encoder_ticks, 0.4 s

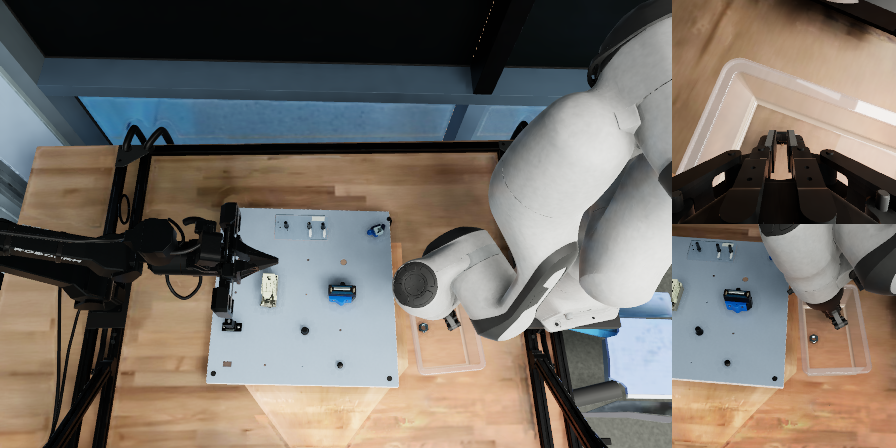R joints -24 5 32 -170 -19 152 136, 215 32 41, -33 -16 -93, -43 90 0, 10. Camera 449 299 1080, -1 -39 -92, -100 0 1
1777,2107,2413,119,1835,3774,3596,10

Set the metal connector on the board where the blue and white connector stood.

1821,1953,2484,163,2080,3612,3455,0
